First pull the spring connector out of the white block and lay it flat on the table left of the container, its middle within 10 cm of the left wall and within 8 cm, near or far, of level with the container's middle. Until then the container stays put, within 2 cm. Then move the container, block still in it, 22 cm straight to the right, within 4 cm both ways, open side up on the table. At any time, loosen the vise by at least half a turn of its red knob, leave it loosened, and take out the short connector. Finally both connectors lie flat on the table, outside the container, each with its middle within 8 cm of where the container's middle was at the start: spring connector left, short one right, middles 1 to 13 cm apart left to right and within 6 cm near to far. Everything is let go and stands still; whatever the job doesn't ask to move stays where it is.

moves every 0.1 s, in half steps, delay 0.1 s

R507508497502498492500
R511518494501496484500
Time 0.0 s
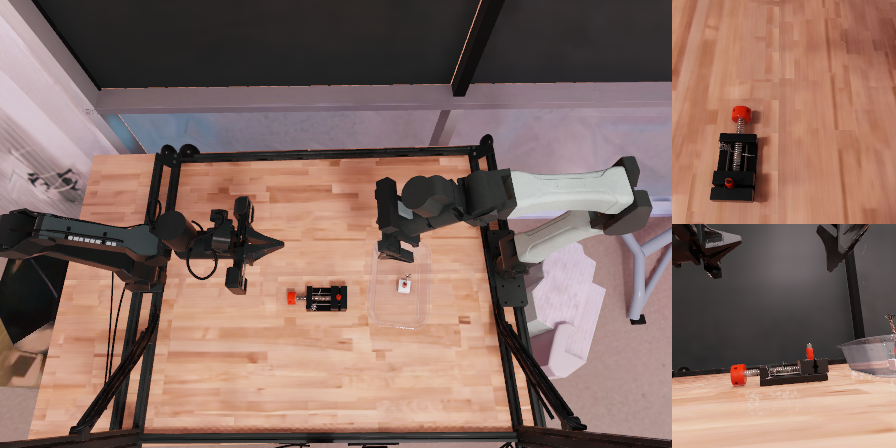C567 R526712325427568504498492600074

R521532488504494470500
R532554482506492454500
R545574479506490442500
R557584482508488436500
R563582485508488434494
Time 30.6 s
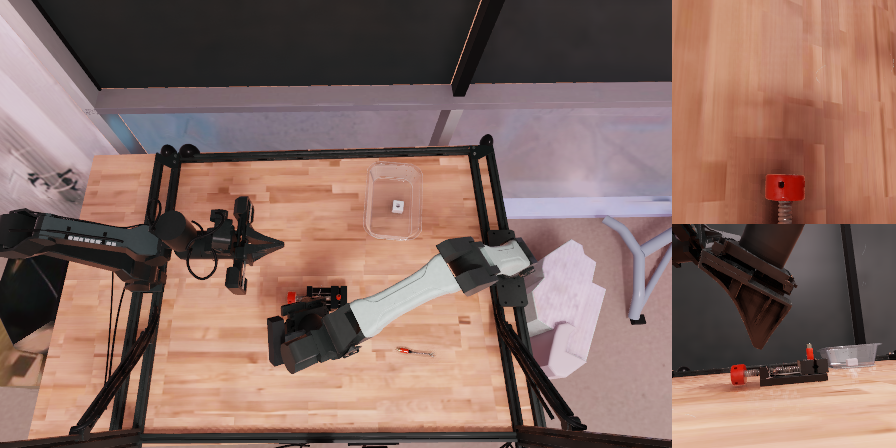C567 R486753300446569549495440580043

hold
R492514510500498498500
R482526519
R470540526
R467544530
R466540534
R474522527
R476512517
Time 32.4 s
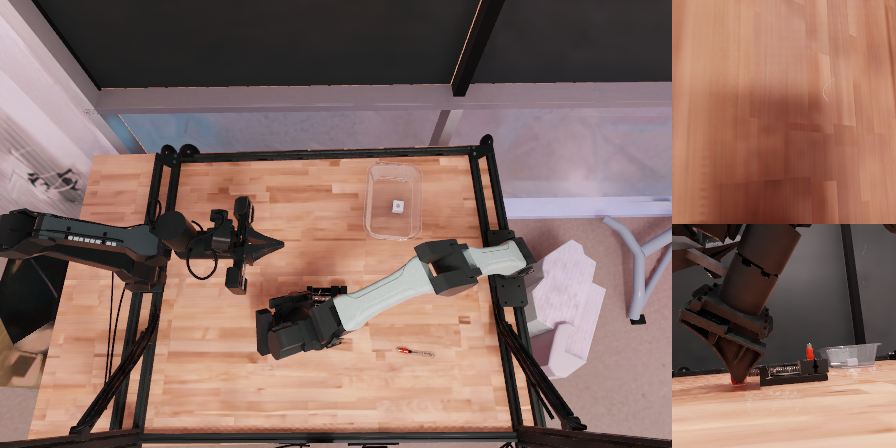C567 R478764307445566550497438579043

R495506505497496495500
R497506505497496495500
R497506505497496495500
R500508508497496495500
R501508506497496495500
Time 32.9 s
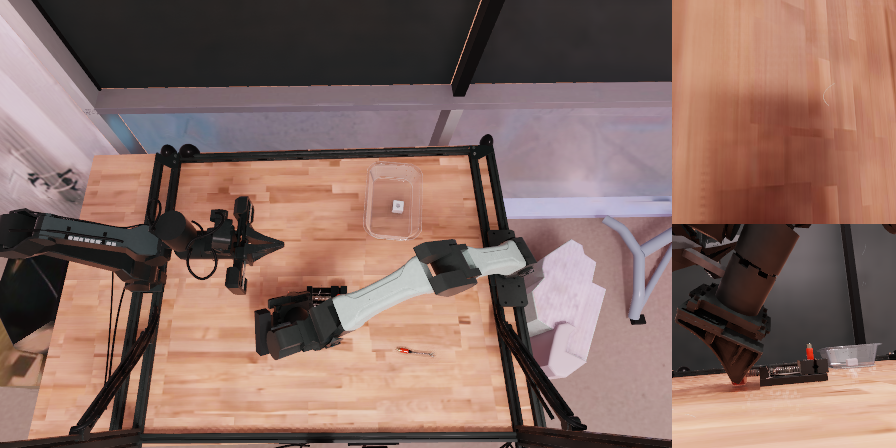C567 R477765307445567550497439579043

R501506504497496495500
R502506500
R502504498
R505502497
hold
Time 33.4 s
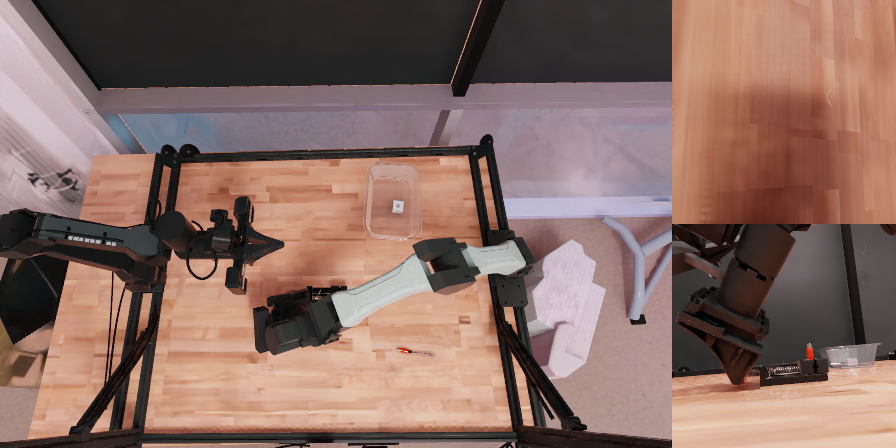C567 R477765307445568548495440580043

hold
hold
hold
hold
hold
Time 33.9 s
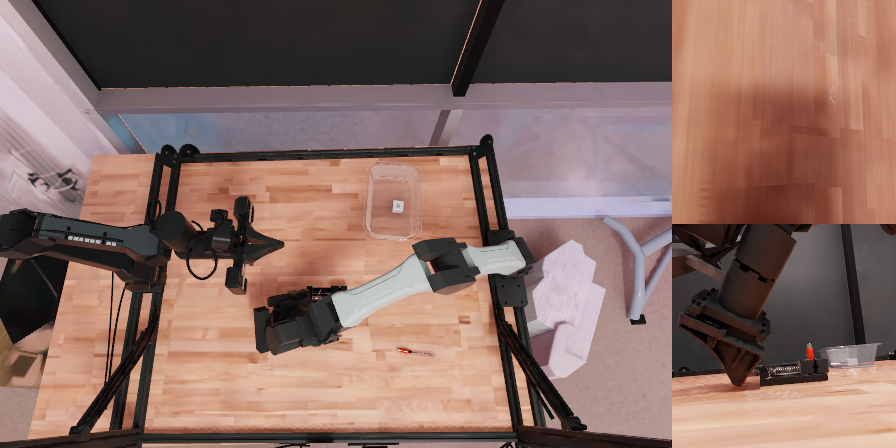C567 R477766308445569548494440580043

hold
hold
R500496500500500502474
R500496500500500502474
R500496498500500500486
R499498496498500500489
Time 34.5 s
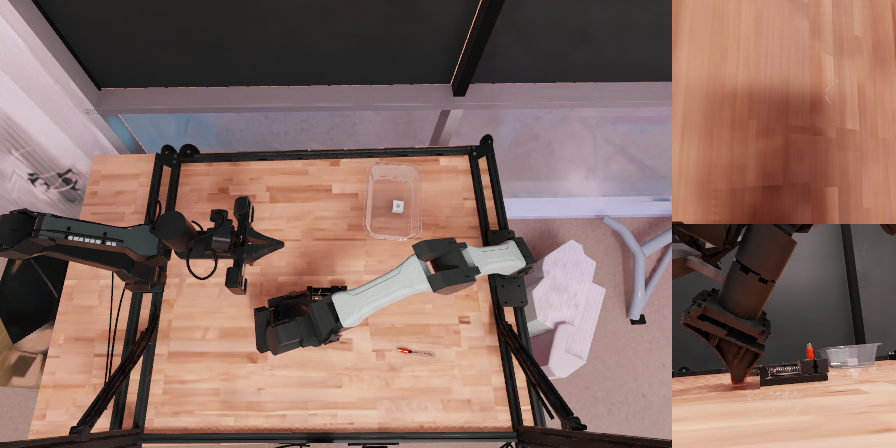C567 R477766308445568549495439579029

R499498496498500500489
R500498498498500500489
R500502490484498499490
R499506484470496498490
R500504482456496497490
R501504478444494496490
R501504478439494497490
R501502478437494497490
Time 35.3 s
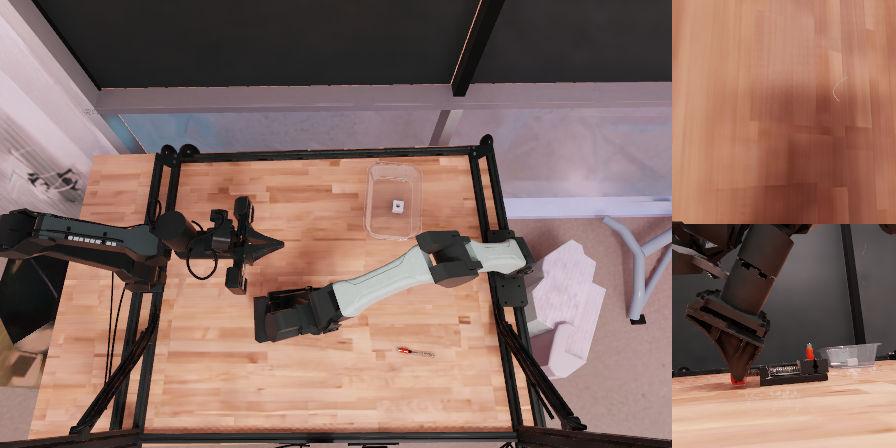C567 R477765308446577535495456590029

R503502478437494497490
R503500478439494497490
R503500476439492497490
R503498476441492498490
R505498478441492498490
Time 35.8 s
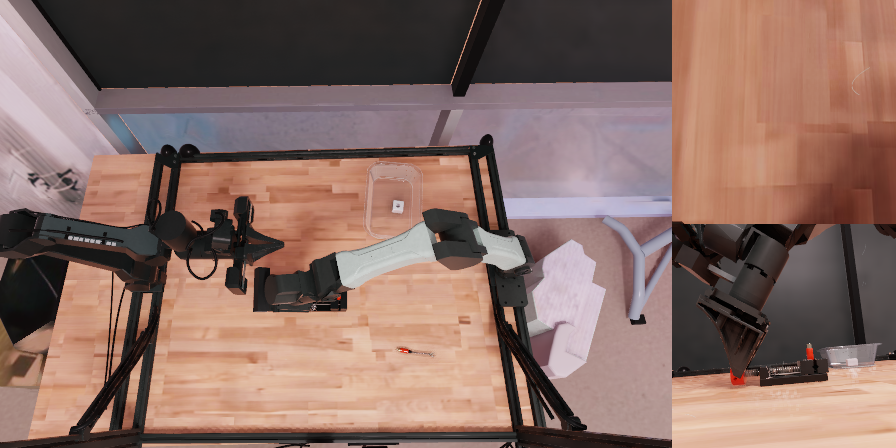C567 R477765308447585507496489599029

R505496478441492498490
R505496478441492498490
R507494479443494498490
R507494479443494498490
R506492481443494498490
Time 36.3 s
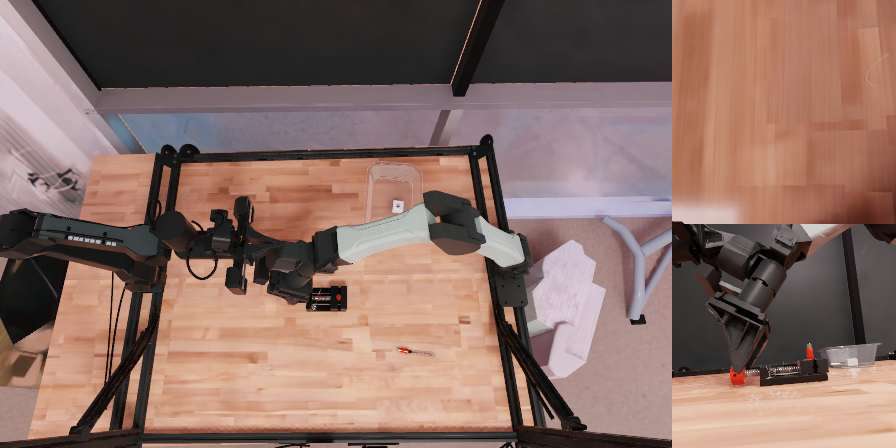C567 R477765307448582478496524597029

R505494485447494499490
R505494487449494499490
R504498493462496498490
R501500496472498498490
R501500496482498498514
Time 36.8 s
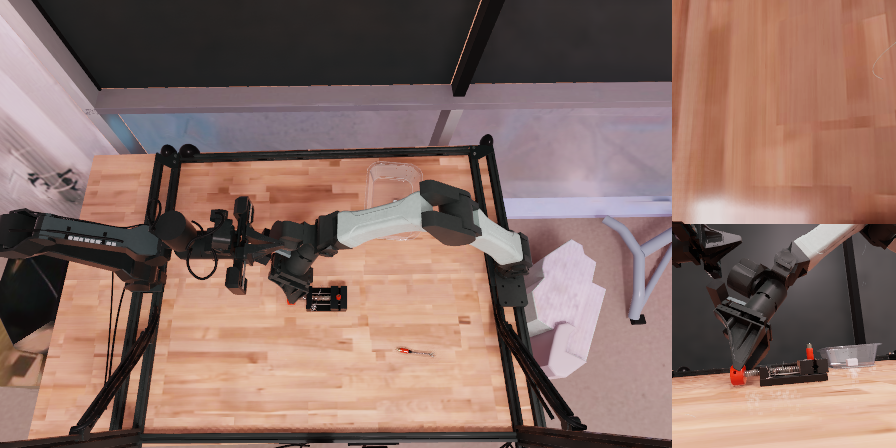C567 R477764307447575459496546589029

R501500496488498499513
R501500496490498500511
R500504502
R497506503
R497506503
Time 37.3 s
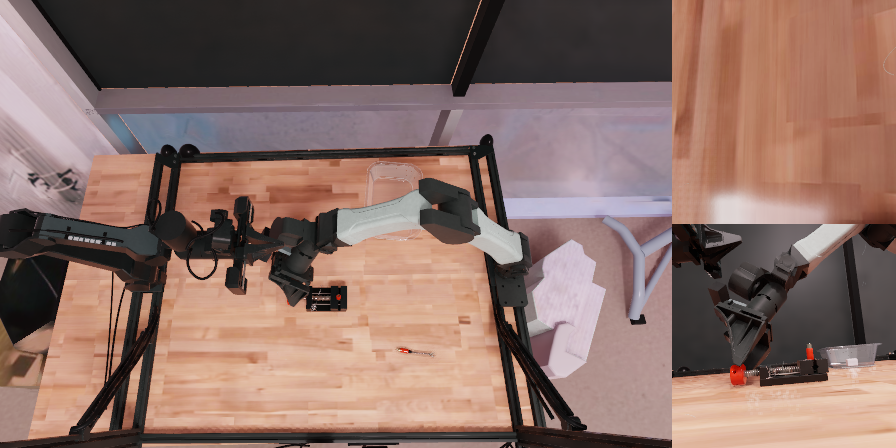C567 R478764307448573455495550586041

R497506503
R496510511514504501500
R492512519528506502500
R493510521545506501500
R493506525559508502500
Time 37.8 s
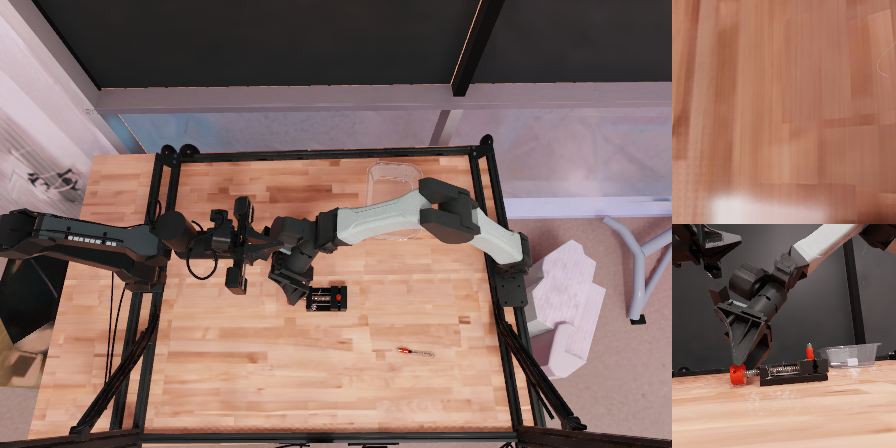C567 R477765308447574459497547588041

R496498518565504502500
R499488514569504501500
R501484516569504501500
R500480518569504501500
R502476519569502502500
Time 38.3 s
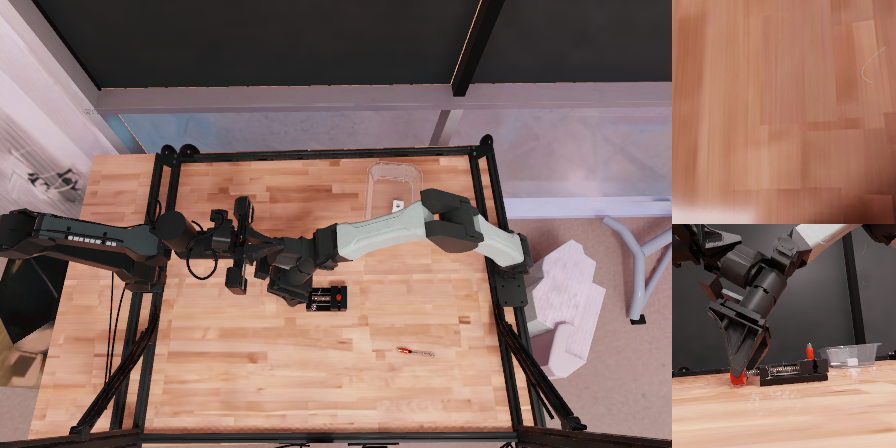C567 R477767307447583484497517598041

R501472523571504503500
R502472529571504503500
R502472529571506501500
R502476527569504501500
R503484525570504499500
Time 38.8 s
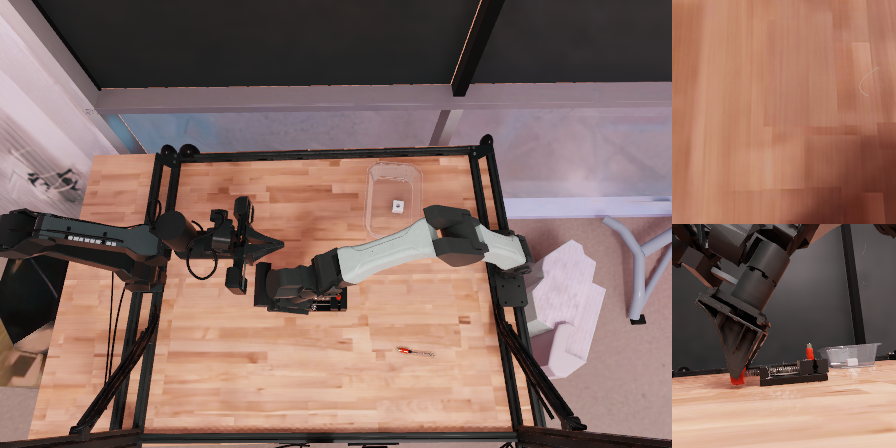C567 R476763306443581514497481598041

R511498527571504495500
R515506528571506493500
R518506528569506492500
R518502522565504491500
R515500515551502490500
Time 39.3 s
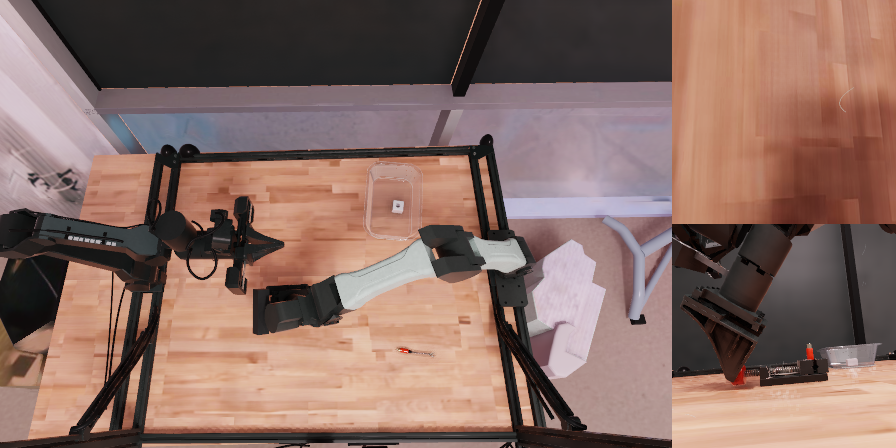C567 R475765307443574536498454589041

R514498511539500492500
R512496509528498492500
R512496509522498492500
R512496509520498492500
R510494508518500494500
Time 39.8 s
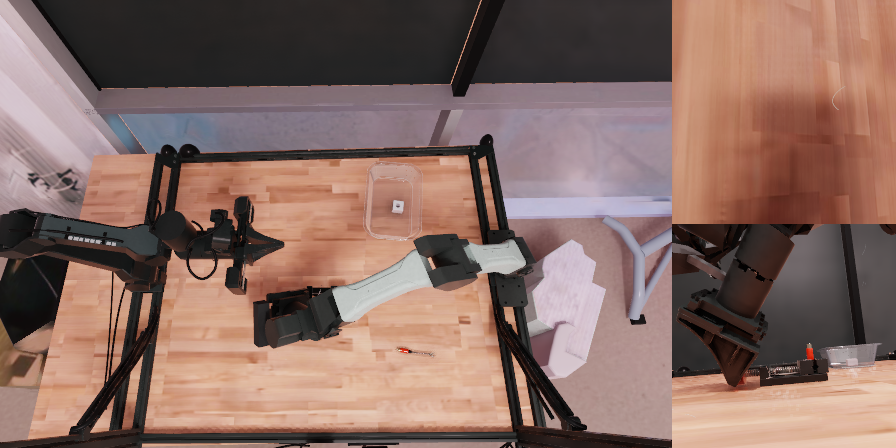C567 R476766307444570543498446584041

R510494508518500494500
R510494508518500494500
R509494506516498493500
R507496506511500496500
R503496507507500497500
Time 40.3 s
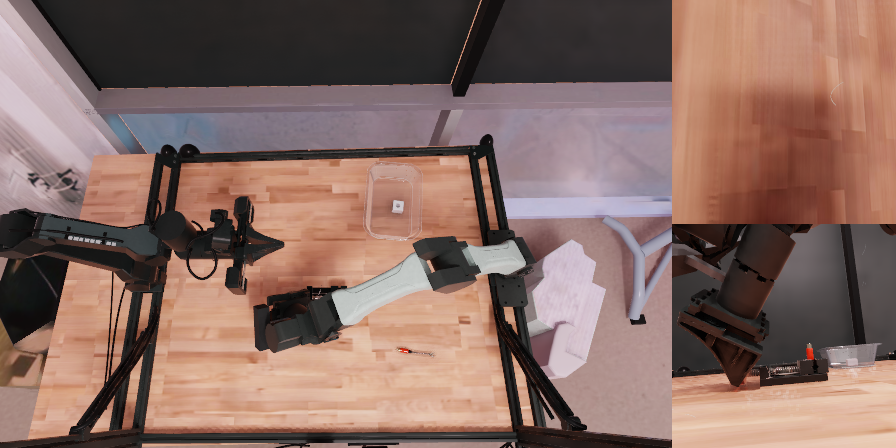C567 R477766308445569547495441581041

R501496506
hold
hold
hold
hold
R498500500498500502476
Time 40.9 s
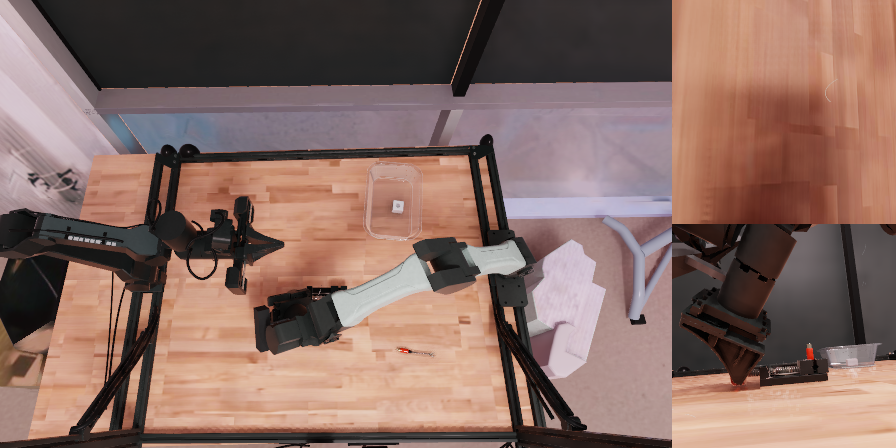C567 R477765308446568549495439579041

R498500500498500502476
R498500500498500502487
R498500500500500502489
R498500500500500502489
R498500498500500502489
R498504491485498501490
R497508485472496498490
R498506481455496499490
R498506479441494498490
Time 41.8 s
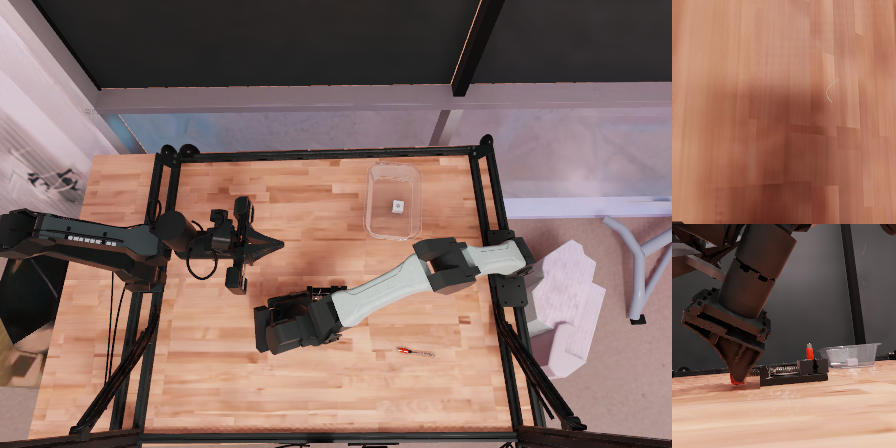C567 R477765308446570547495441581029

R499504477431494498490
R499504477429494497490
R499502477431494498490
R501502478431492499490
R501500476431492499490
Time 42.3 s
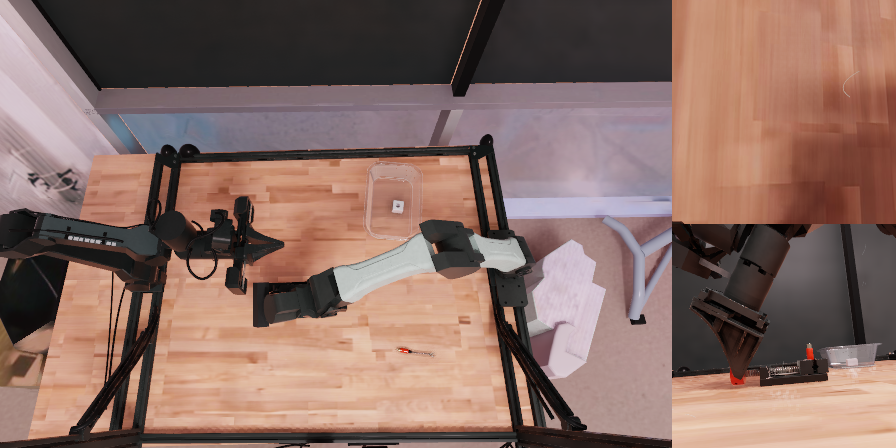C567 R477765308447582521495472596029

R501500476433492500490
R501498476434492500490
R503498476434492500490
R503496476434492500490
R503496476434492500490
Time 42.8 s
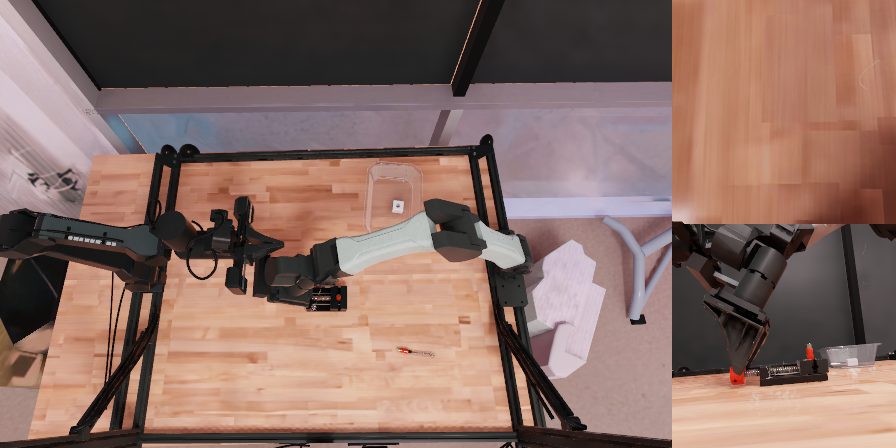C567 R477765308448585491496508600029

R503494478436494501490
R505494478438494501490
R504494482442496502490
R503496486445496500490
R500498490457496501490
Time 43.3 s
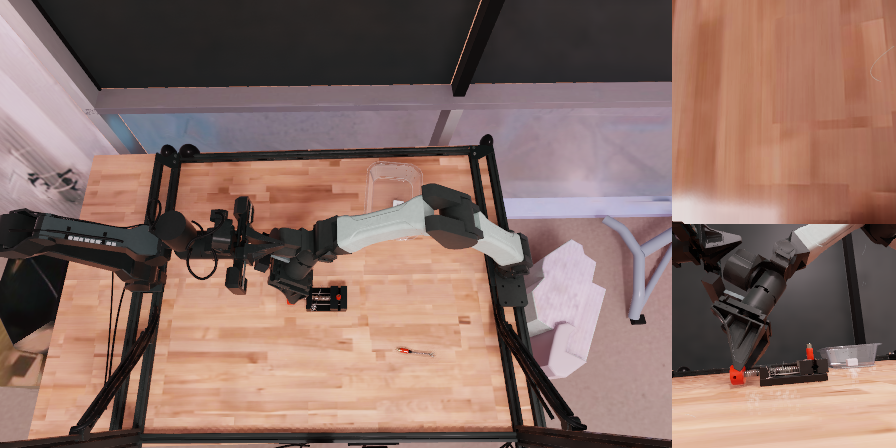C567 R477764308448577463496541591029

R499502496469498502490
R499502496479498502514
R499502496485500501513
R499502494489500502511
R501504494490500500500
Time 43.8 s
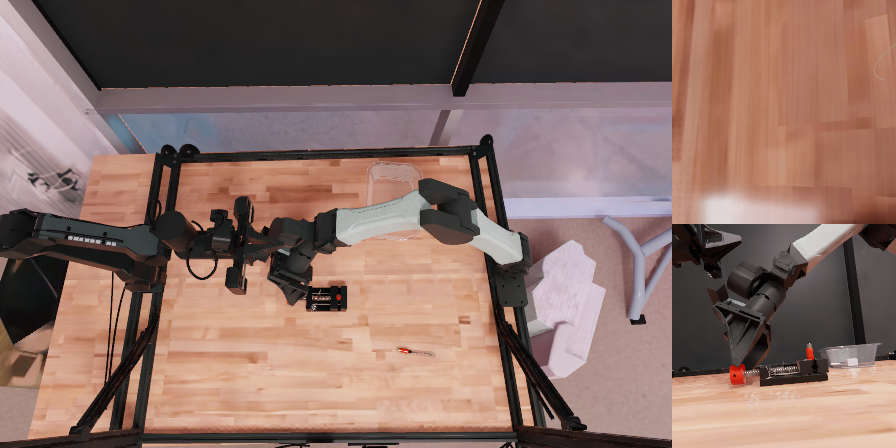C567 R477764308448574458495547588040

R503504495490500498500
R505506495490500498500
R507508497493500496500
R503510507509504498500
R499510516525504499500
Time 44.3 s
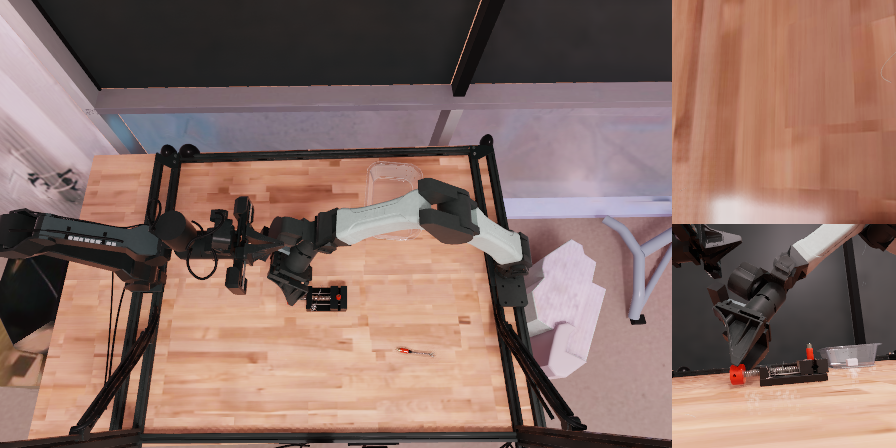C567 R477764307448573455495550587040

R498506518543506501500
R498502520557506502500
R501494513563504501500
R503488515569504501500
R503484515570504499500
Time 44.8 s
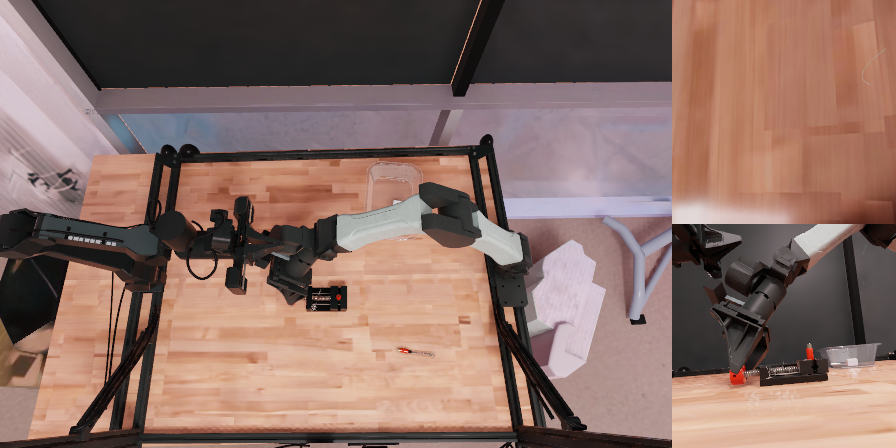C567 R476767308446581476497527596041

R504480517569502501500
R504474517569502501500
R504470521569502501500
R501468523569504502500
R501470523569504502500
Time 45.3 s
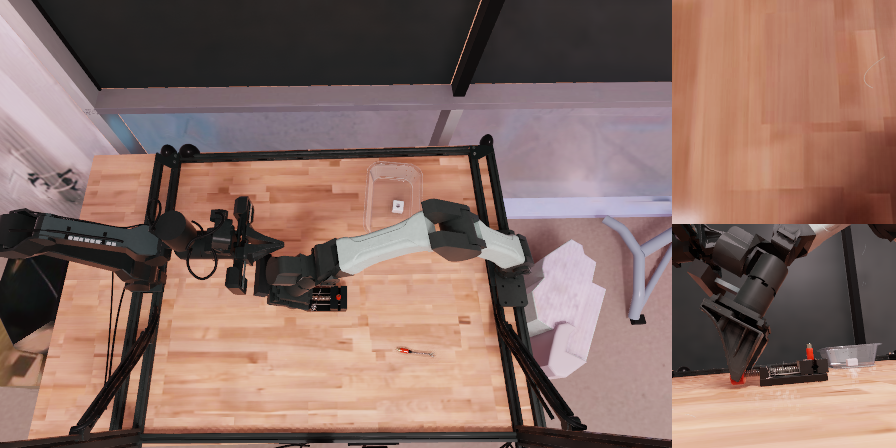C567 R476766307445584501497497600041

R506480522568504498500
R508486522568504496500
R510486522568504496500
R514484521568502496500
R510480519566502498500
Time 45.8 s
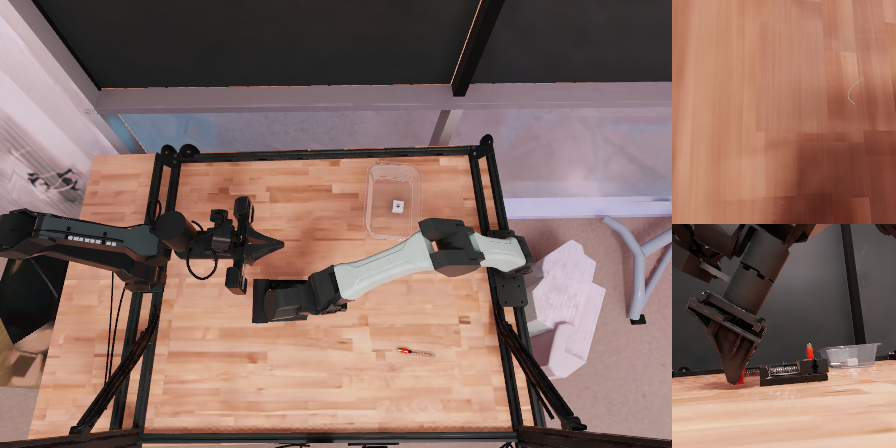C567 R476767307445579528497464593041

R507478514562500497500
R508482510548500496500
R509488506536498495500
R509490506526498495500
R509492506520498494500
